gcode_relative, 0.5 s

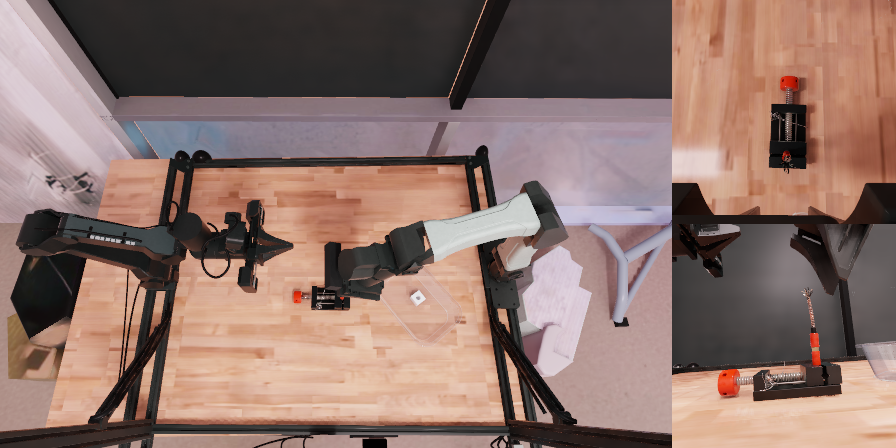R 385 72 149, 45 1 -89, 0 -100 0, 42. Camera 461 319 1074, -2 -40 -92, -100 1 2

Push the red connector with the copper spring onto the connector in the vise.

G91 G1 X-0.4 Y-0.3 Z0.8 A0.0 B0.0 C0.0 S41.4
